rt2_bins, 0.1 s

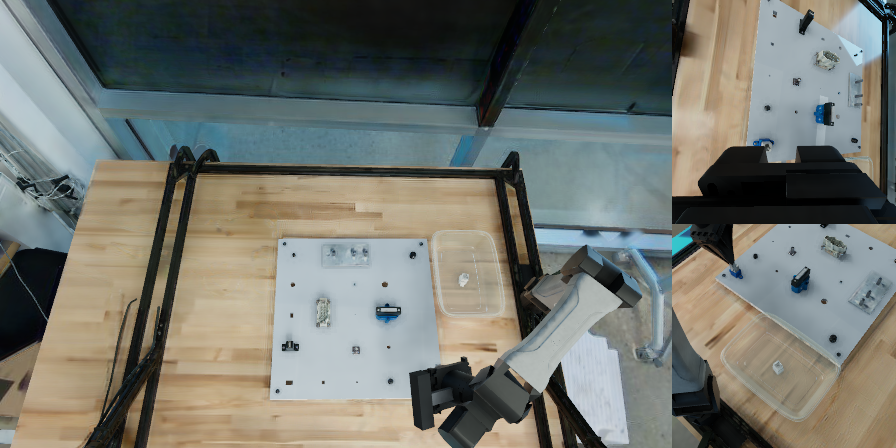R 262 177 110, 40 -32 -86, 11 -91 39, 7. Camera 499 298 1039, -1 -44 -90, -100 -1 2

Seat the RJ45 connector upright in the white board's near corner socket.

0 127 128 126 127 129 128 255
